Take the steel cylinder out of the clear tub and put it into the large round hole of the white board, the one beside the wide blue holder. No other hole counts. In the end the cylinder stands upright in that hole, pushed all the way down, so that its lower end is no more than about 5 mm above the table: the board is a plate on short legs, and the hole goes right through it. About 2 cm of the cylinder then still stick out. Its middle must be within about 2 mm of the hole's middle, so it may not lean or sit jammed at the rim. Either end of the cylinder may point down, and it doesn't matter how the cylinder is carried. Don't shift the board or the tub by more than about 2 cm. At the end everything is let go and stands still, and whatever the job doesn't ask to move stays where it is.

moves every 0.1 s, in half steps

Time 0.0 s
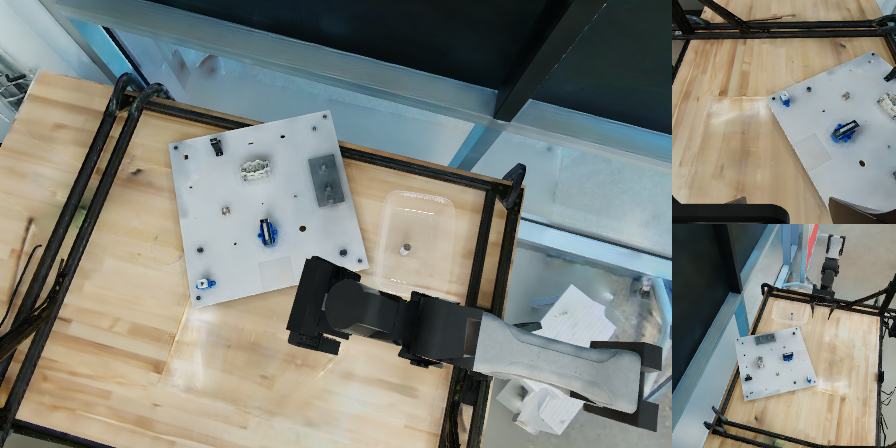C576 R491679261425564517524502597074

R522512514496508494463
R544524528494516490463
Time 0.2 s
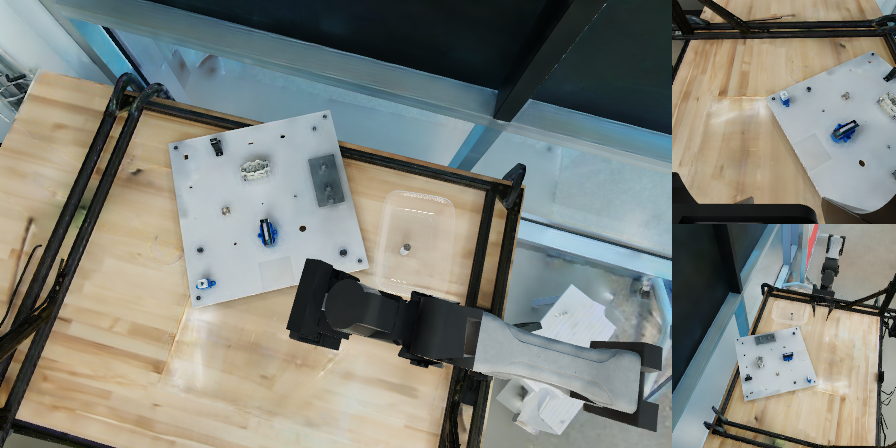C576 R491679262425564518526502597050

R566538537490522484477
R584552541488526478500
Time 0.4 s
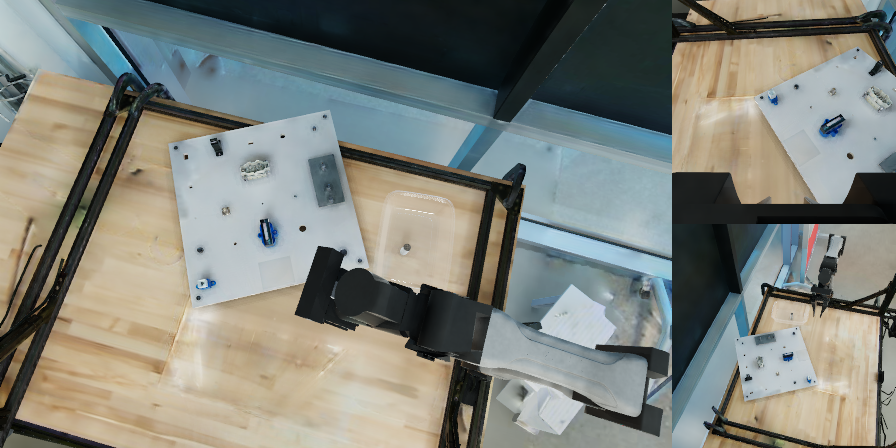C576 R495679266427564523532502595034

R588564535484526474508
R588568531482524472500
